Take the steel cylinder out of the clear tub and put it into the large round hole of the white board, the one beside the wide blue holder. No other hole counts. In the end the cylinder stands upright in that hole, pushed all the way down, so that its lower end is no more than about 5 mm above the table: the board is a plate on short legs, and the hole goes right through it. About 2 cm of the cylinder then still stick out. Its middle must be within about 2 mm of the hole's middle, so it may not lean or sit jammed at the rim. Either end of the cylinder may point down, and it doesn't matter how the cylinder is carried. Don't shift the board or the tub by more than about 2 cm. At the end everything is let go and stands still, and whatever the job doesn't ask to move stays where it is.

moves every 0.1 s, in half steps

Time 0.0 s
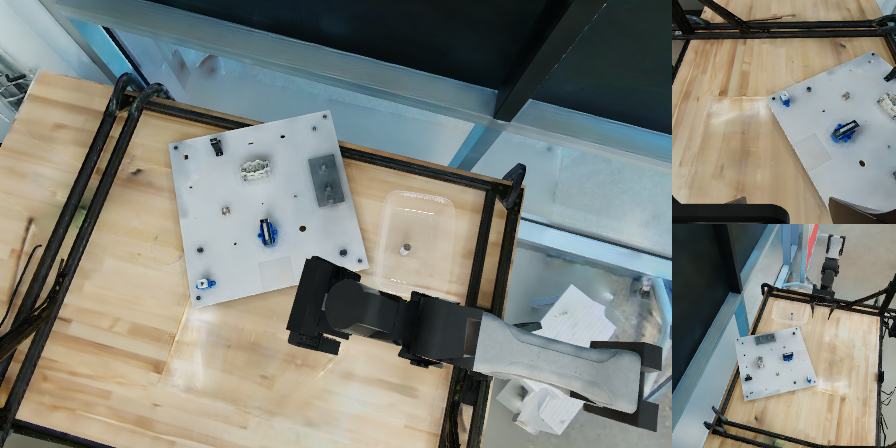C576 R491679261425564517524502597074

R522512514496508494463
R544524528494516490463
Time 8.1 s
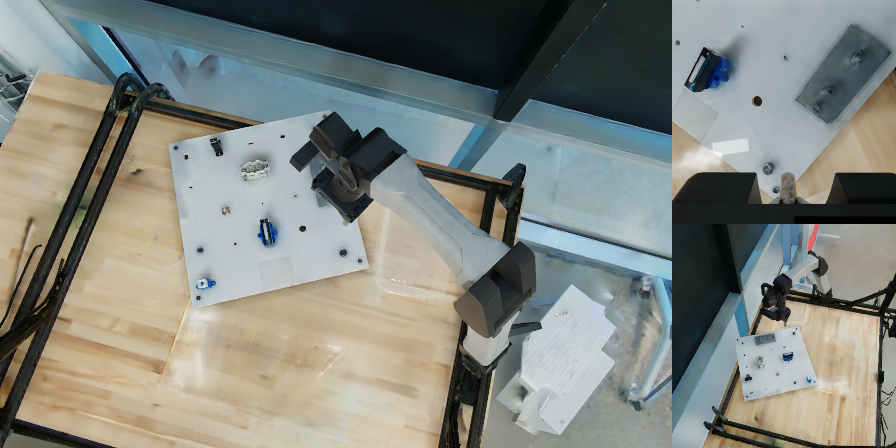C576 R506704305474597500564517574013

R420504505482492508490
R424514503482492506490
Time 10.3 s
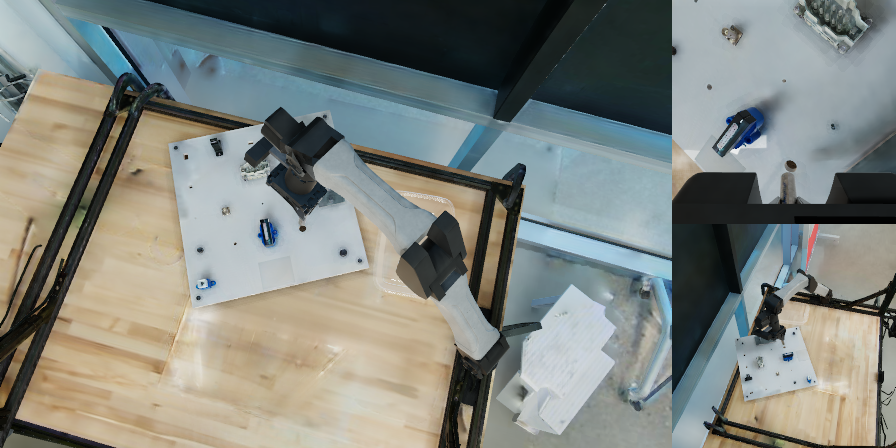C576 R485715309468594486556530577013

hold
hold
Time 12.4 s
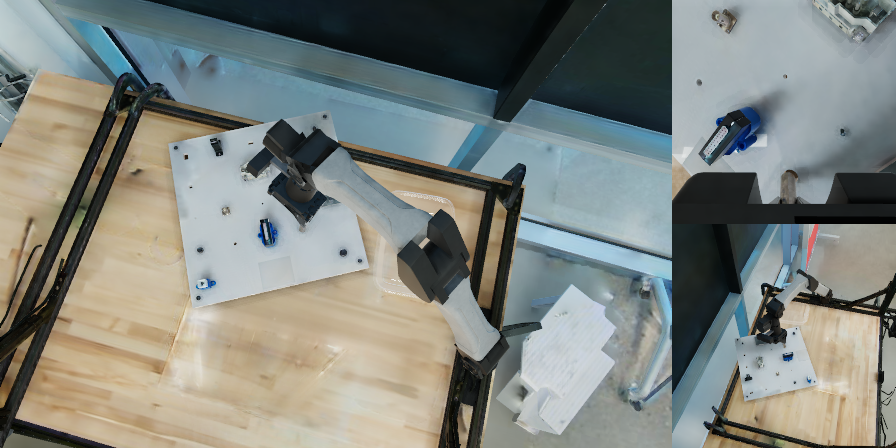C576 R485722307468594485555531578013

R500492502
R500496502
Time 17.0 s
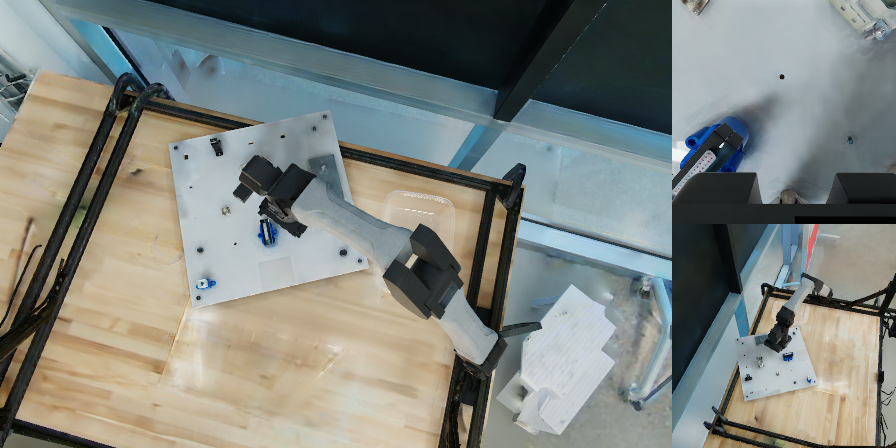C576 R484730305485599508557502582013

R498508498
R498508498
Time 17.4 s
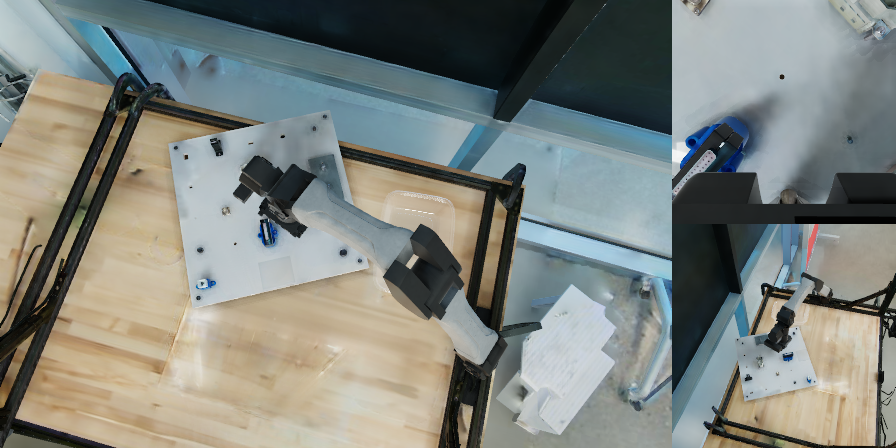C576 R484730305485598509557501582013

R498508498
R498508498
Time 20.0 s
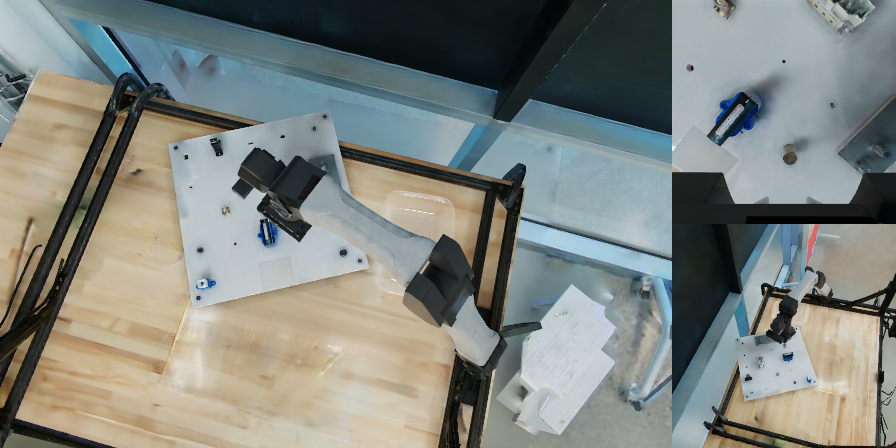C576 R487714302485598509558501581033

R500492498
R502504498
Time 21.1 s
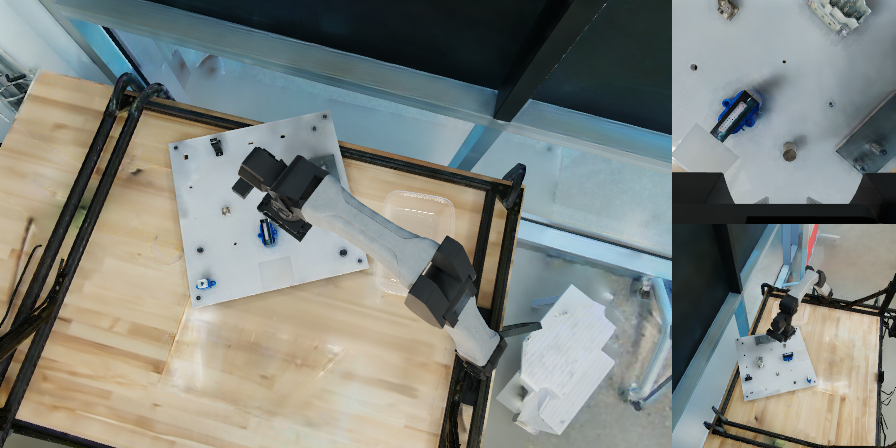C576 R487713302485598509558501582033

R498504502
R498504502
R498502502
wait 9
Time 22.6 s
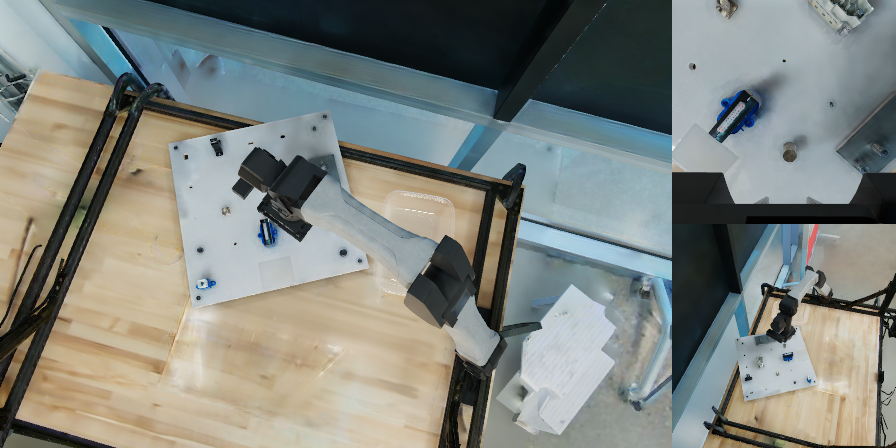C576 R487714302485598509558501582033

done
